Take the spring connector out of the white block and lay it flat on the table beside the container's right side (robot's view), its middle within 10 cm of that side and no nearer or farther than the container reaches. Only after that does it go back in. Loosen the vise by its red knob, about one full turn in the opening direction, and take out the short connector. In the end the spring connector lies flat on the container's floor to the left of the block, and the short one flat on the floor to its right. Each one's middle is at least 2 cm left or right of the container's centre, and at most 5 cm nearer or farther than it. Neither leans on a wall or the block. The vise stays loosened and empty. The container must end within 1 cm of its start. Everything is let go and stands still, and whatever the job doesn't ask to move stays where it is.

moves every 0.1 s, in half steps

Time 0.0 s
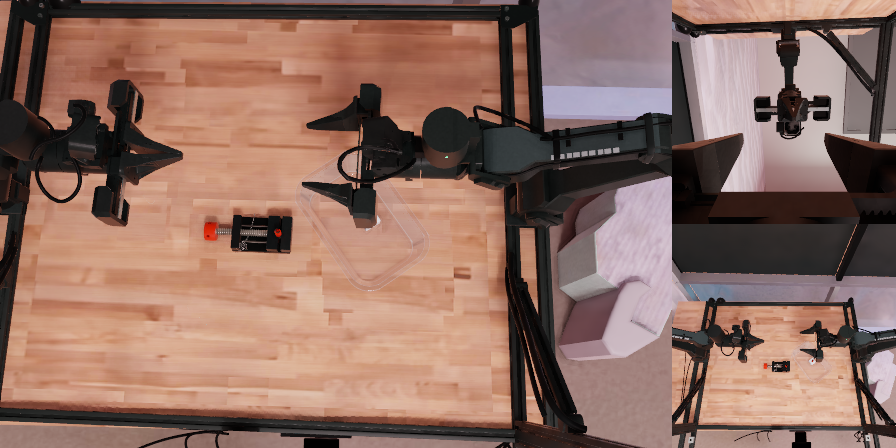C577 R491713322401513509491497400080

R515518497502494491460
R528536494506488484460
R551568488508476468469
R568590483511468458488
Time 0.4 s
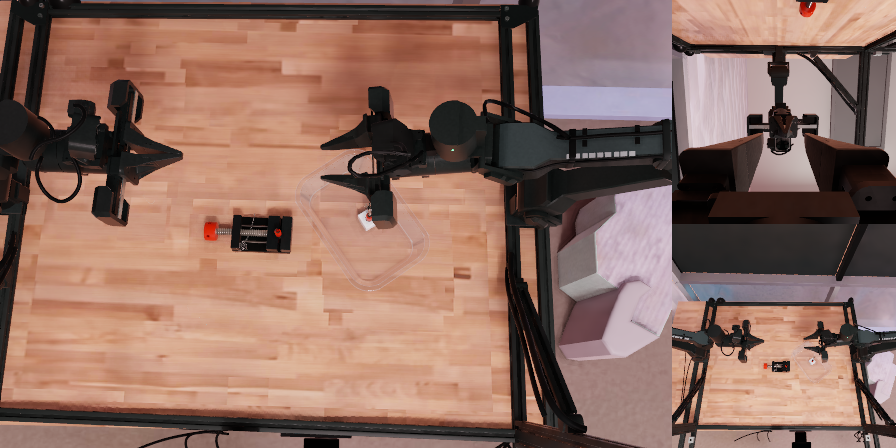C577 R498721321404528499502501400039

R582600482512464453500
R586606480512464450500
R581606484514464452500
R575608484512464453500
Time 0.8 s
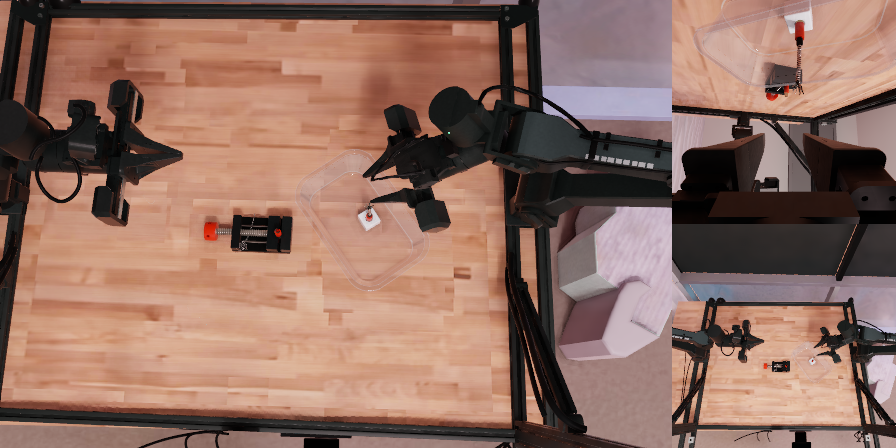C577 R516741317421558480527504404037

R544604490510472462500
R515600494507478469500
R498578499504486480500
R493556499503492487500
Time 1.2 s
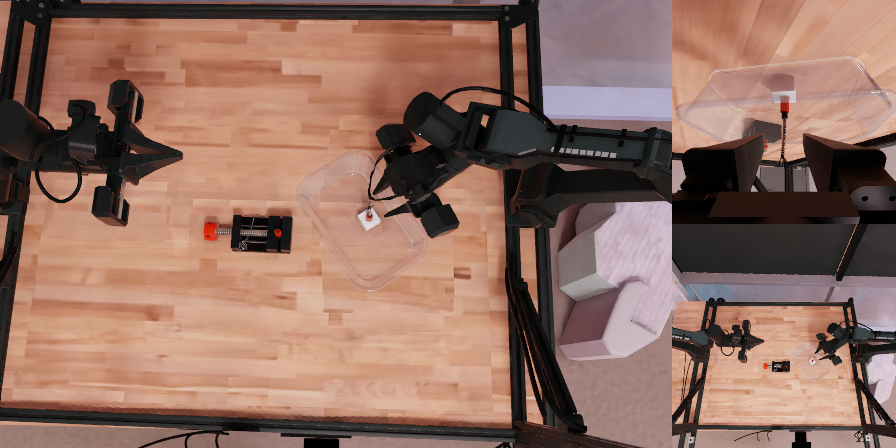C577 R519758317437572472541501409037

R496530499502496494500
R500512500
hold
hold
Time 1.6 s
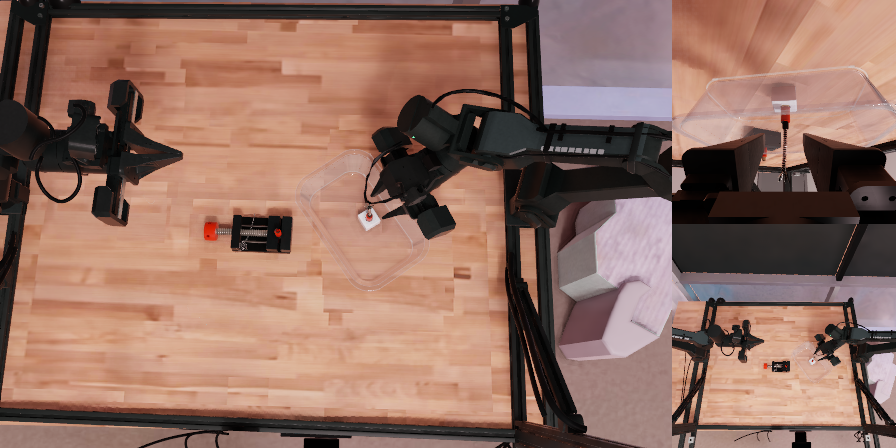C577 R519760317438573472542501409037

hold
hold
R494510492500498500487
R483520489500498500487
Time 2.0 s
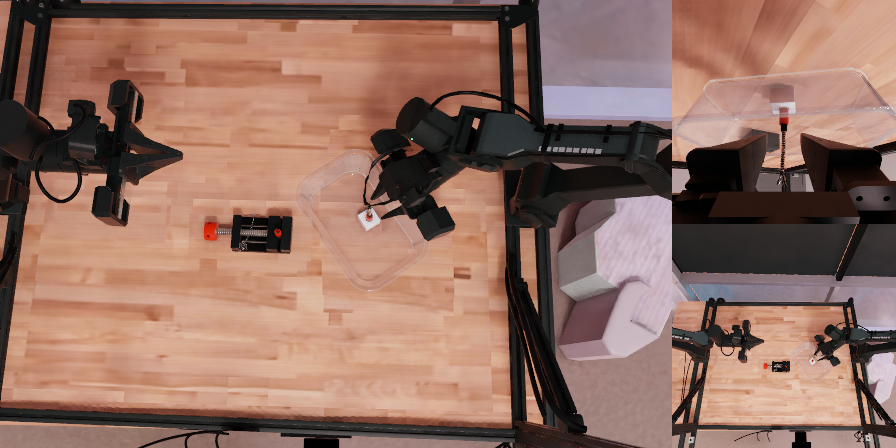C577 R518761316439574471543501410029

R480524486500498500492
R480524489
R485520493
R487512494
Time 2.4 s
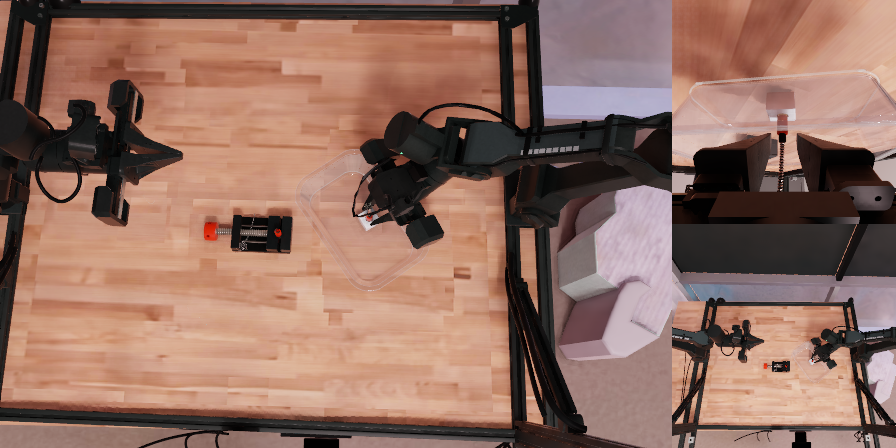C577 R515766314439574471543501410025

R494506498
hold
hold
hold
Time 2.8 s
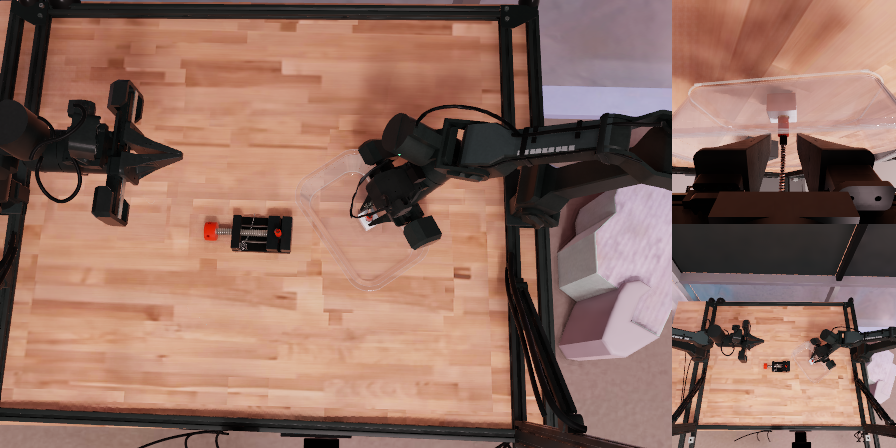C577 R514766314439574472543501410025

hold
R501502498500500500476
R501502498500500500476
R500500500500500500487
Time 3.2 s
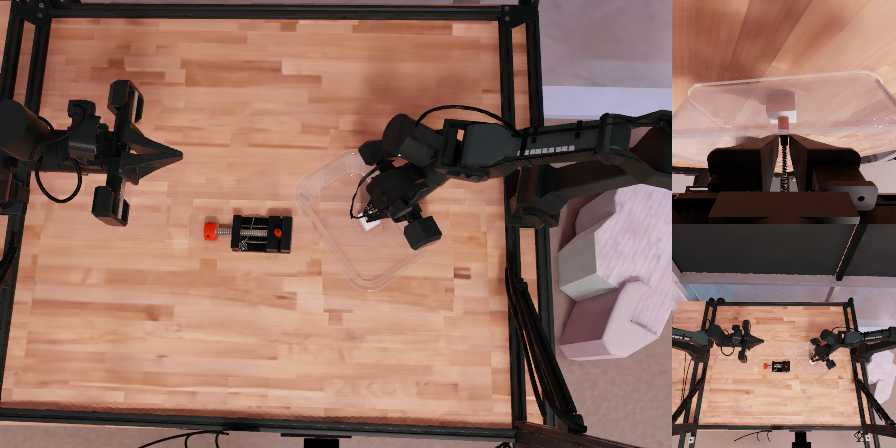C577 R514766314439574471543501410010

R500500500500500500491
R500500500500500500491
R500500500500500500491
R500484500
R500470500
R500450500
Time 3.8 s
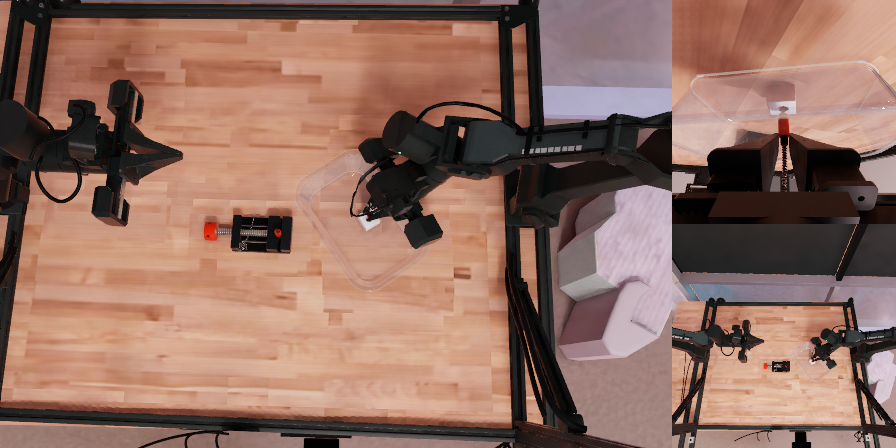C577 R514762314439574471543501410010

R500436500
R500442500
R500452500
R500474500
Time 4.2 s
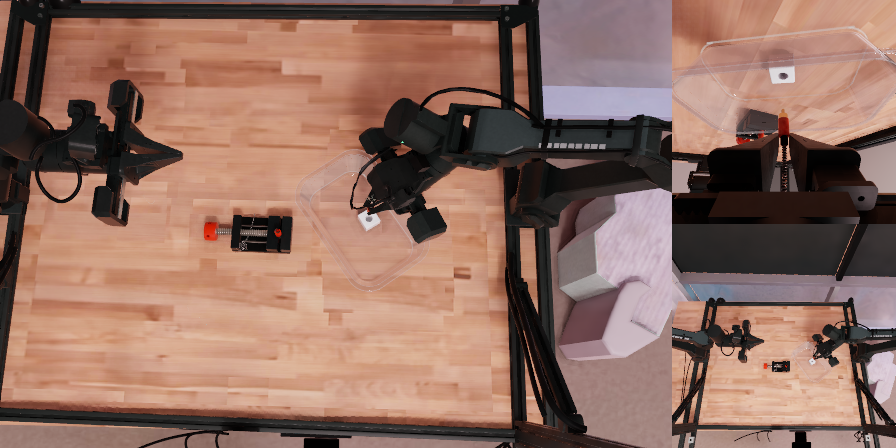C577 R514752314439574471543501410010

R500490500
hold
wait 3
R493498521502504491491
R488496537505508481491
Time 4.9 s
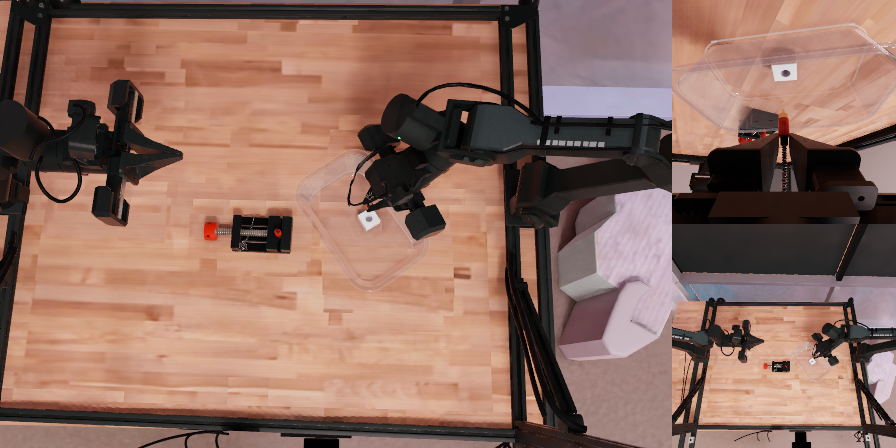C577 R514751316441576473542500409010

R478494568511512465491
R473498589514516452491
R468502605517518444491
R468510608519518443491
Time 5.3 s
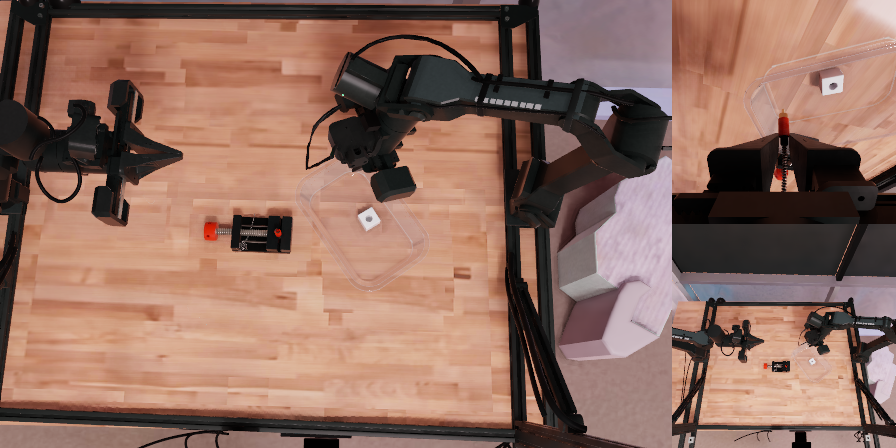C577 R508751333468594486532496405010

R469514607517520441491
R471514608517520441491
R474524595517520441491
R477538582517520441491
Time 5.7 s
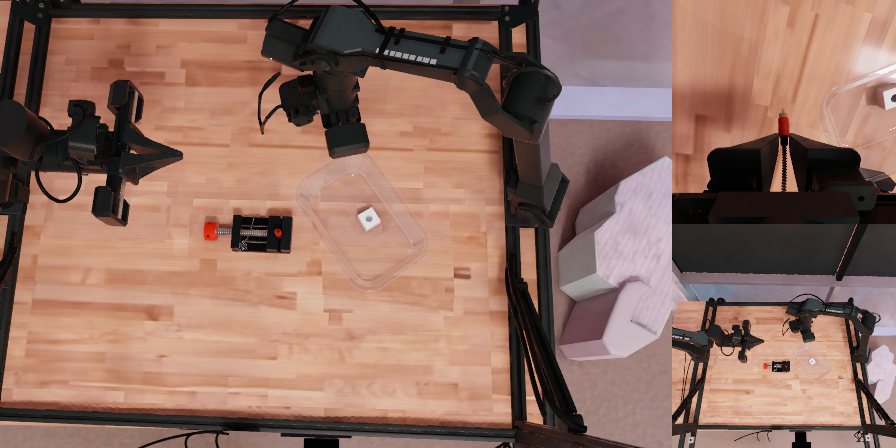C577 R501755353507600499518498402010

R488560550516518446491
R497574523513518449491
R501570506509512464491
R500558503507506479491
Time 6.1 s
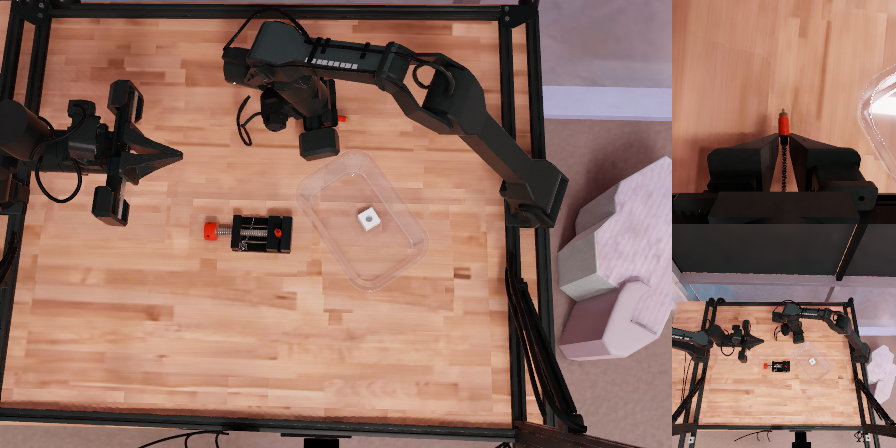C577 R500768357537593505508502400010

R500536503504502493491
R499524502
R500510500
hold
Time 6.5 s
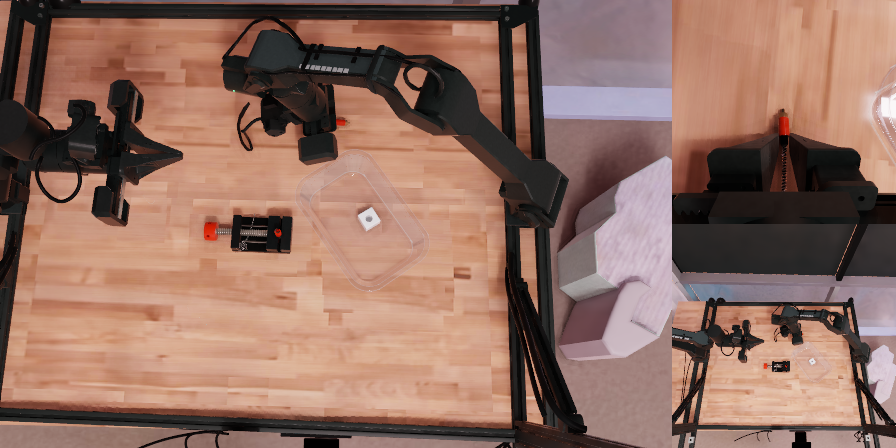C577 R500773357539592505508503400010

hold
hold
R502500501500500500534
R500500500500500500534
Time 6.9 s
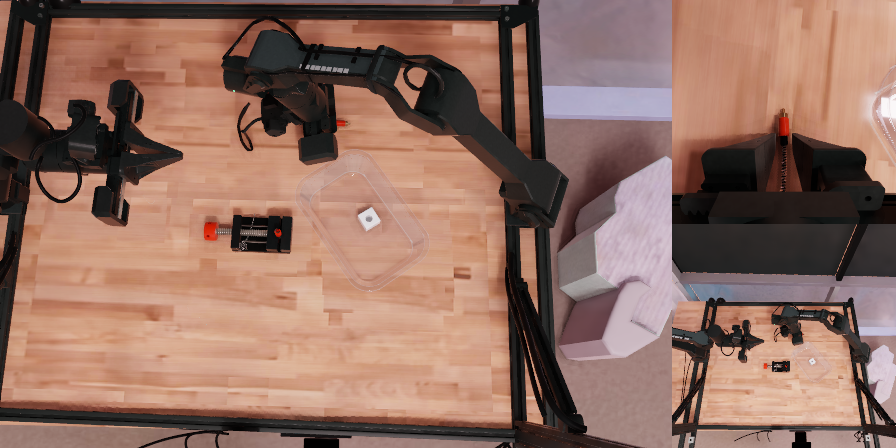C577 R500773357539592505508503400026

R500500500500500500527
R500500500500500500508
hold
hold
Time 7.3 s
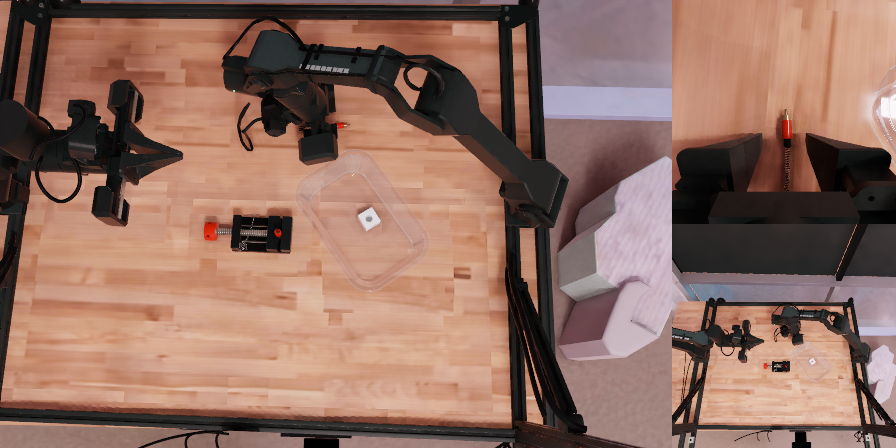C577 R500773357539592505508503400043

hold
R500478500502500504500
R500456500504500508500
R495426496511498522500
R492406494518498535500
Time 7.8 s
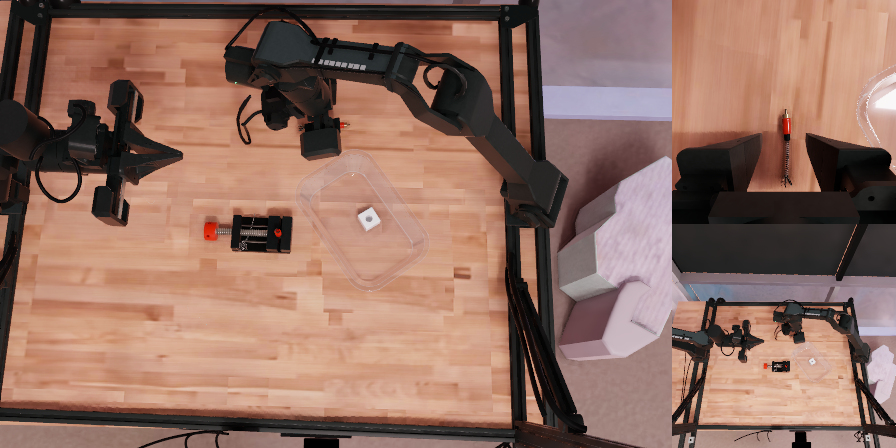C577 R500762357530595510508508401043

R462430464519498552500
R436464437519500562500
R416492413517500558500
R408502404515500551500
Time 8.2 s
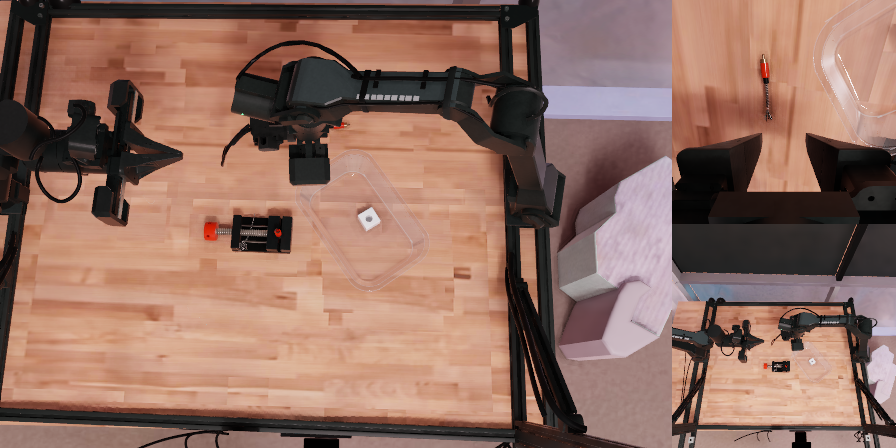C577 R487756344492597523502523403043

R407504403515500538500
R408504398516500531500
R408502401515500523500
R408504401516500518500
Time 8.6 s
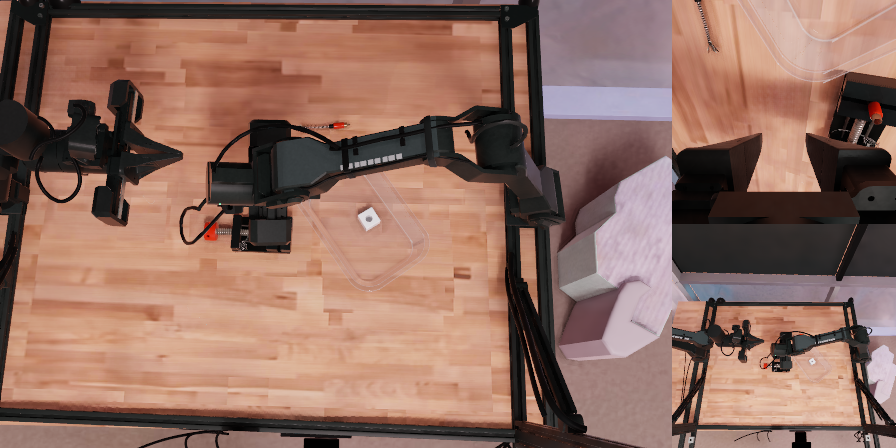C577 R469758324473590534498535406043

R409504402517502514500
R411504401515500513500
R422516418522500511500
R433530437531502510500
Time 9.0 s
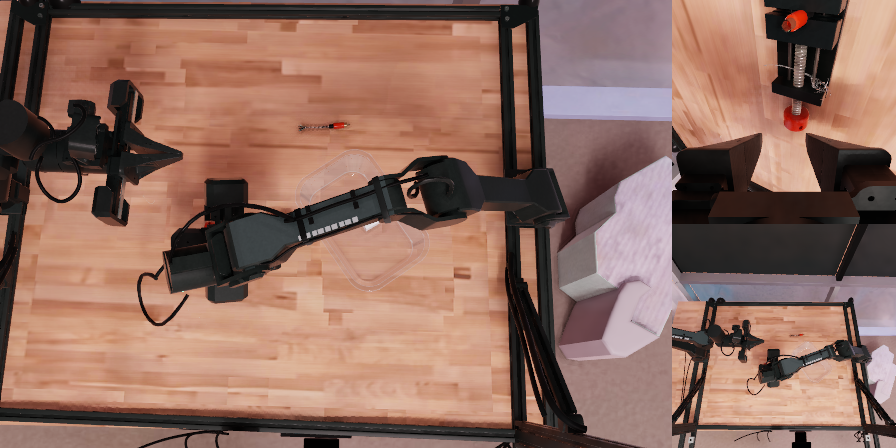C577 R452761306465581547495548412043

R463536475532502505500
R489536501528502500500
R500522510514502499500
R499506504
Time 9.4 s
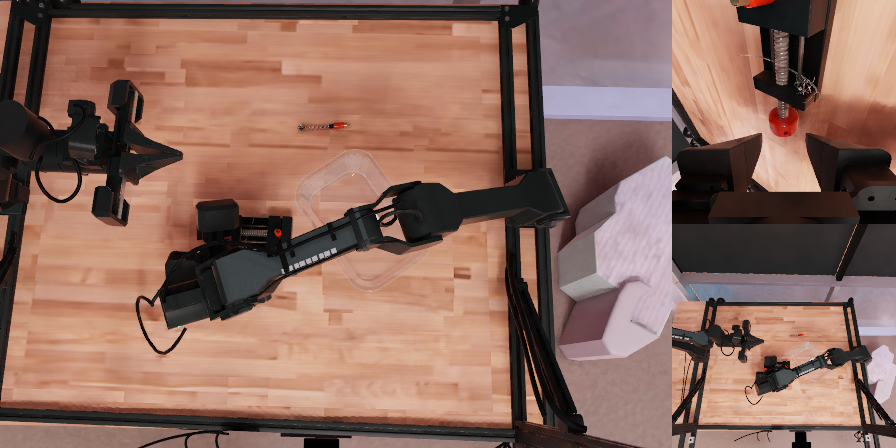C577 R449768305465573559494561421043

hold
hold
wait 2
R501512508
R500524518502498501500
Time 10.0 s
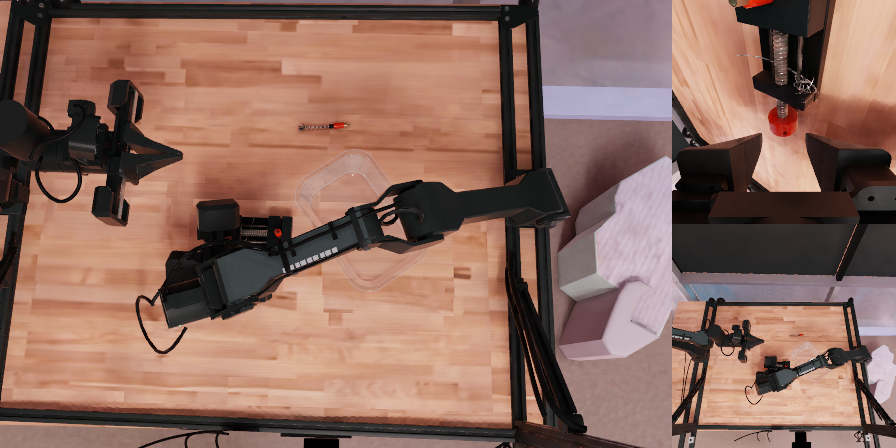C577 R449768305465573559494561421043

R500524518
R500518516
R499506507
hold
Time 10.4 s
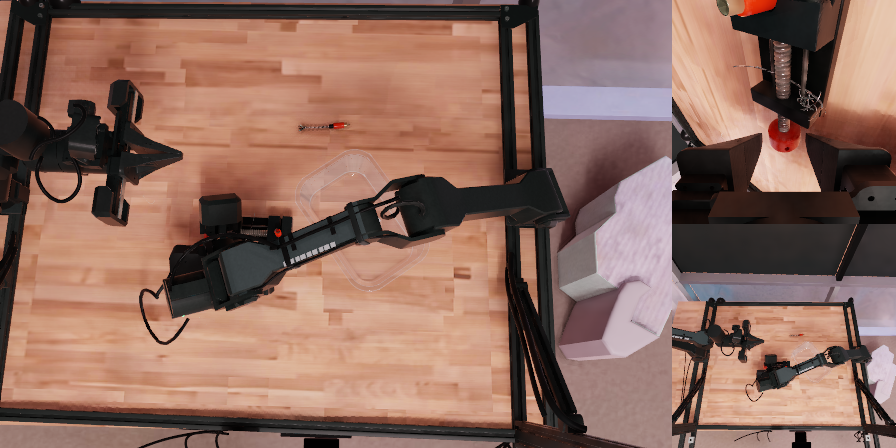C577 R449771308464573559494561421043

hold
hold
hold
R500502503497502500479
R502504501494500501479
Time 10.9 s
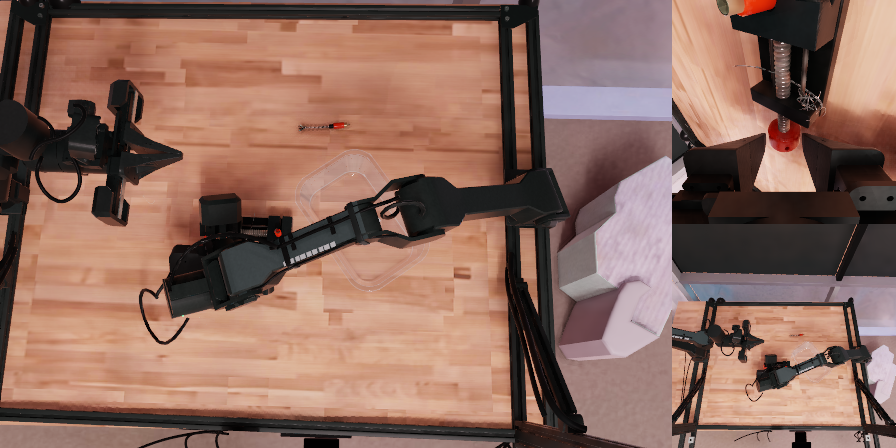C577 R449771308464573558494560420034

R500502500473498501486
R500502500452498502490
R499500502432498504490
R500502500422496503490
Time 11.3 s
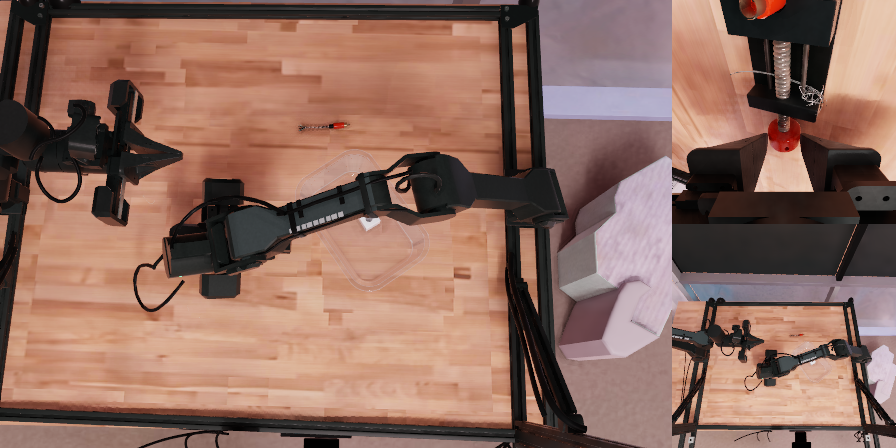C577 R449771308462588529493529404032

R501502498417496504490
R501502498414496504490
R501502498417496504490
R500502500419496504490
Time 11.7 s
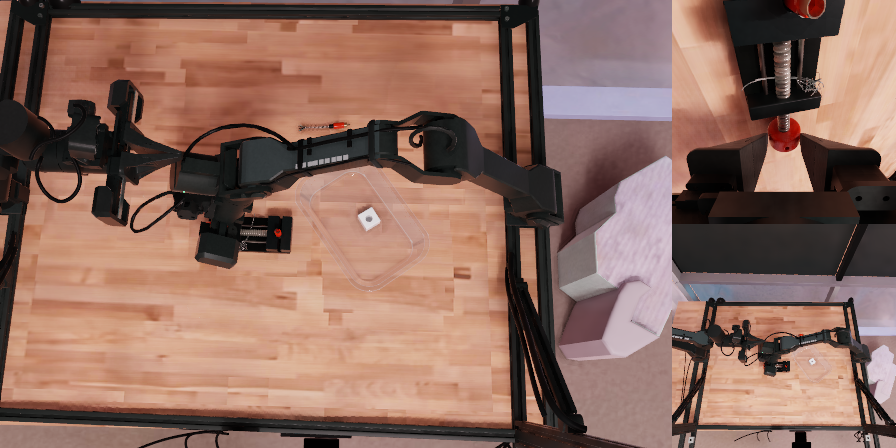C577 R449770309459588476492470405032

R503502497433496502490
R501500498446496502490
R501502496473498501490
R501504498490500500490
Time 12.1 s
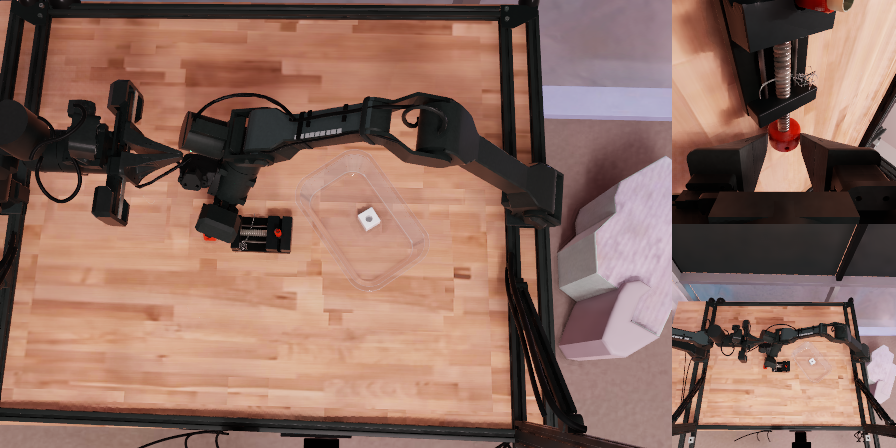C577 R449770310458576450492443419032

hold
R503502497
hold
hold
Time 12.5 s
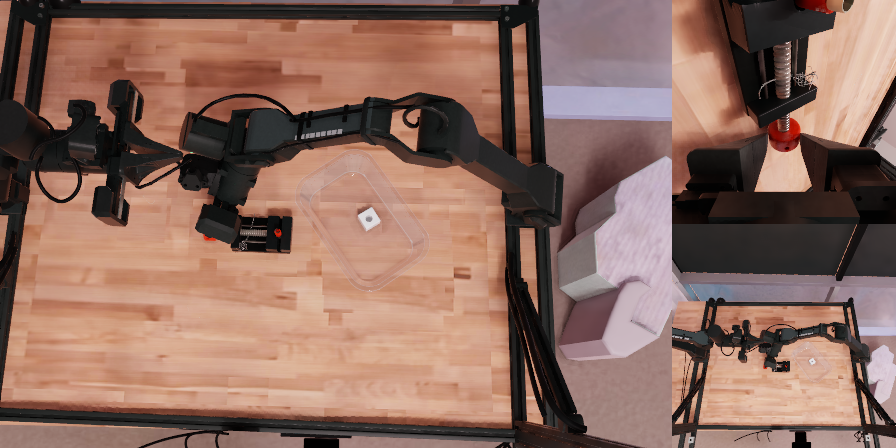C577 R449770310458576451492443418032

R500500500520500498514
R500496500538500498512
R500498497562502497509
R497498500579504498500
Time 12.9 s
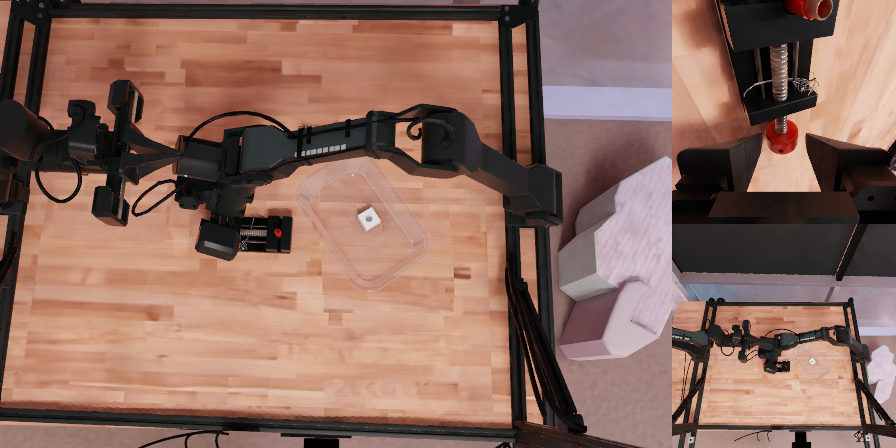C577 R449771309460588476492470405042

R499500502589504495500
R500500503592504495500
R500498503589504495500
R502498501586504496500
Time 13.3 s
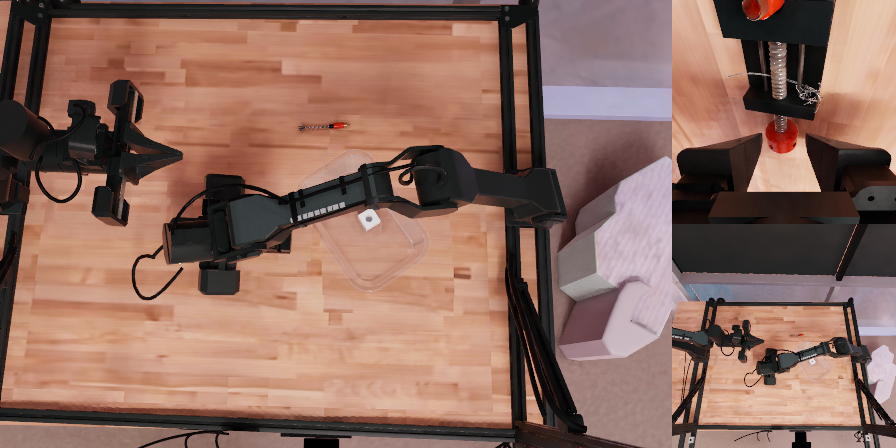C577 R449771308463587533493532406042

R499498502571504496500
R500498503557504497500
R499498504530502498500
R500498503510500500500
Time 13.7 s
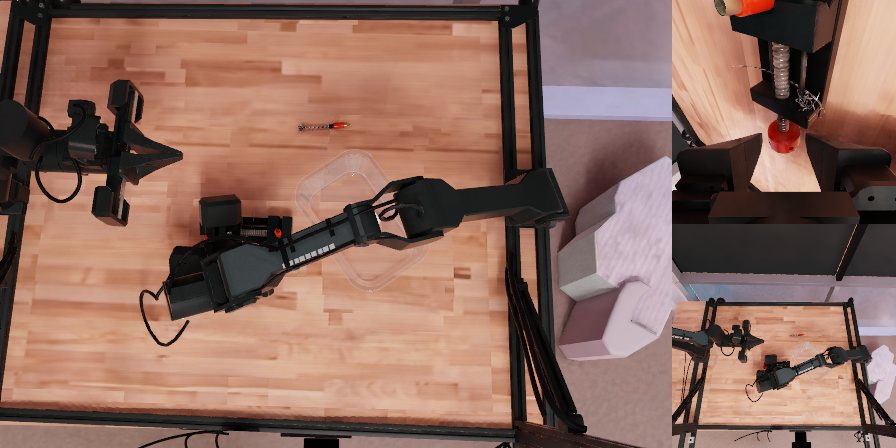C577 R449772308465573559494561421042

hold
hold
hold
R499500502497500500479
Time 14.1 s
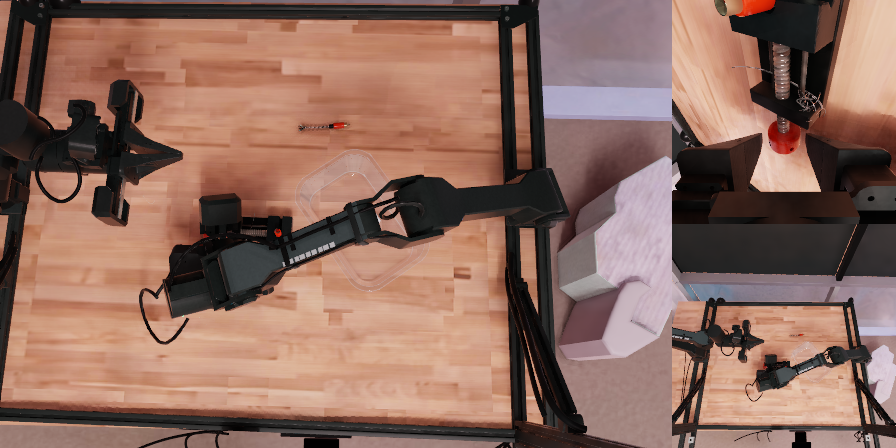C577 R449772308465573559494561421039

R499502502494500501479
R499502502473498501486
R499500502452498502490
R499500502432498504490
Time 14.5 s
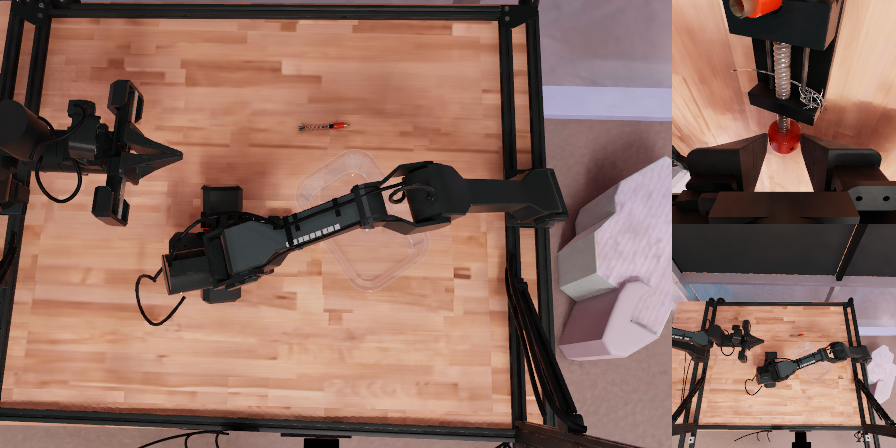C577 R449771308464584540493541409032

R500500500422496503490
R500502497417496504490
R500500497414496504490
R501502498417496504490
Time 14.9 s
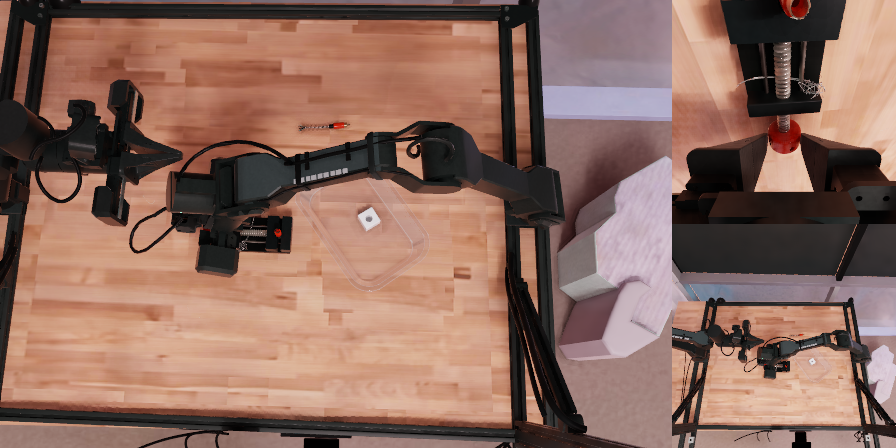C577 R449771309461591489492484402032

R501502498419496504490
R501502498432496504490
R500500500448498504490
R500500497473498501490
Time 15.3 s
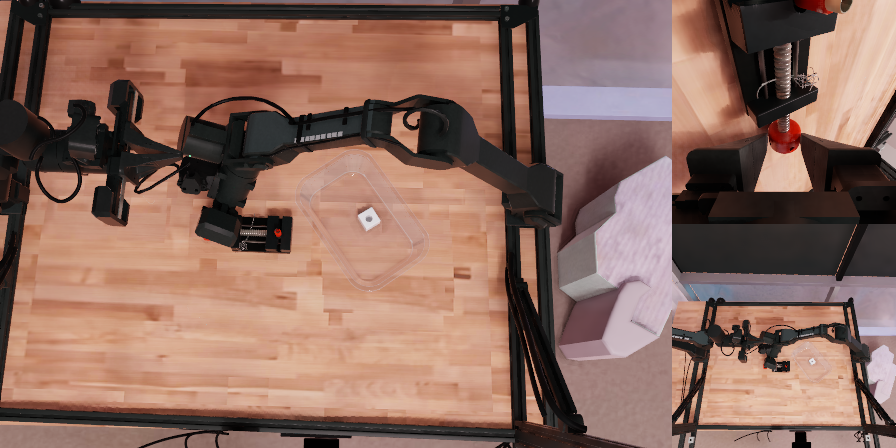C577 R449770309458577452492444417032

R501502498490500500490
hold
hold
R498498499520500498514
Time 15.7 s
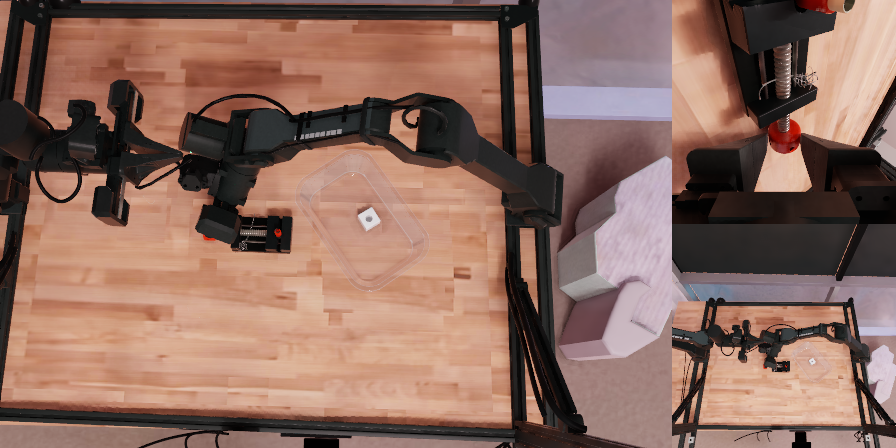C577 R449770309458577451492444418033

R497496500538500498512
R498496499564502498509
R497498500579504498500
R499500502589506495500
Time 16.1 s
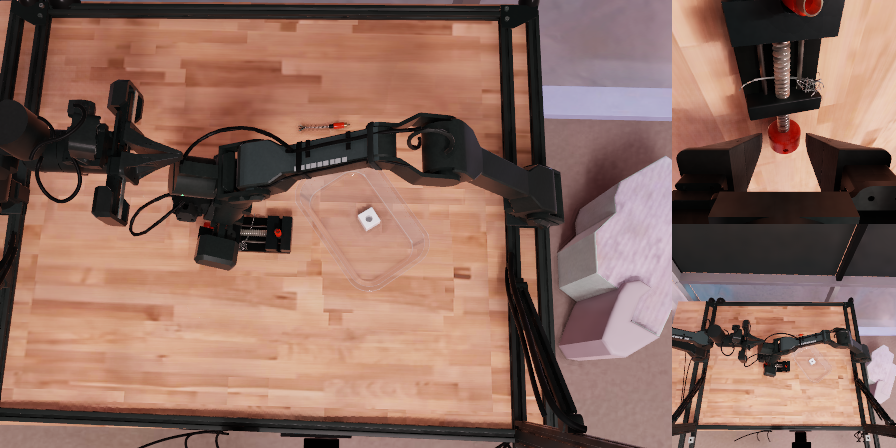C577 R449771309461591491492486401043

R500500503592504495500
R500500503589504495500
R502498501586504496500
R500496503571504496500
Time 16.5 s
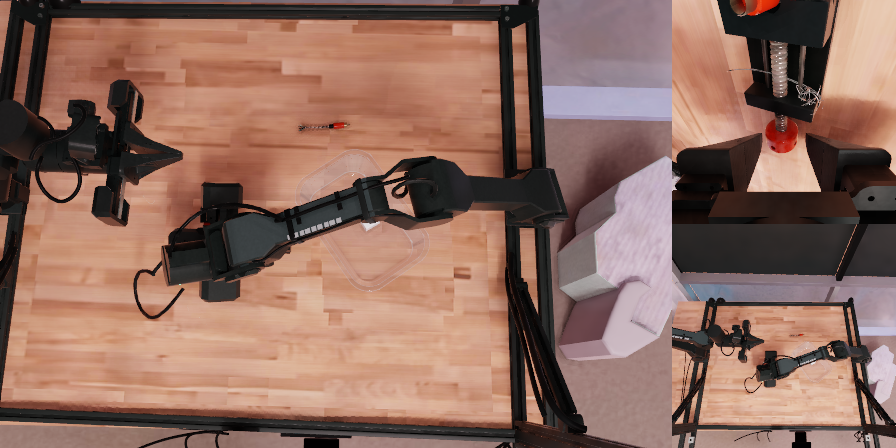C577 R449771308464582544494545411043

R500498503557504497500
R499498504530502498500
R499500502510500500500
hold
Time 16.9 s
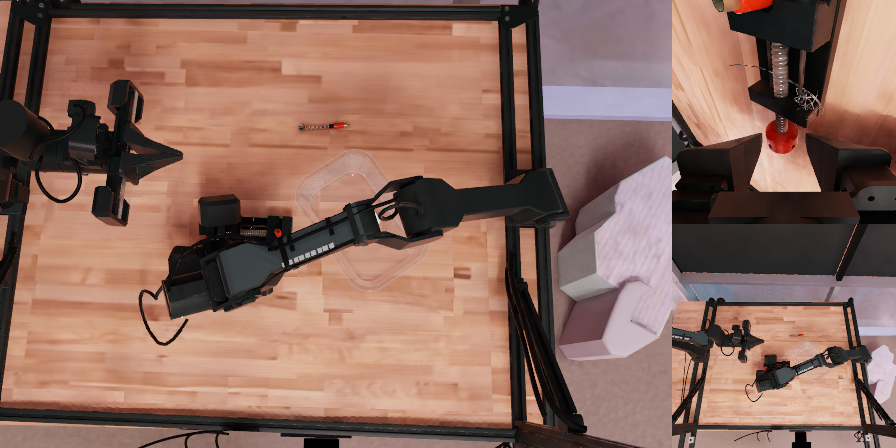C577 R449772308465573559494561421043

hold
hold
hold
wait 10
R502500501497500500479
